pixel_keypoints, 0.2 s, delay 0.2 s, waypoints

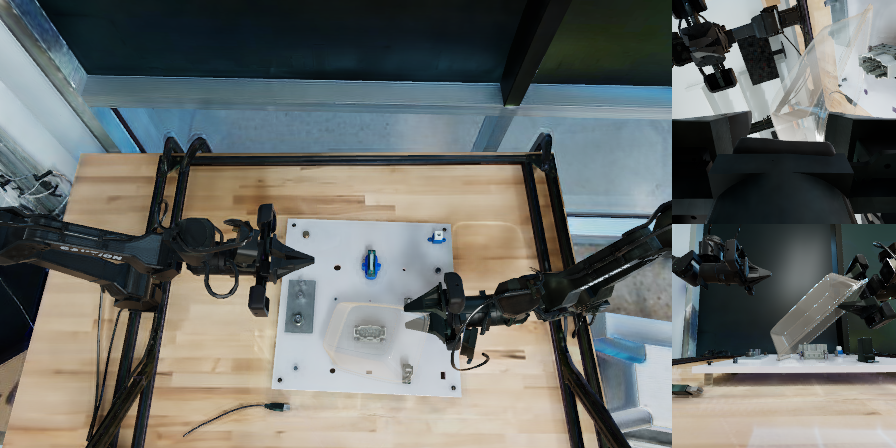R 136 167 870, -99 11 11, 16 64 75, 57. Camera 1044, -2 -42 -91

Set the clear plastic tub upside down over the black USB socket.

R647634508578627506583662523
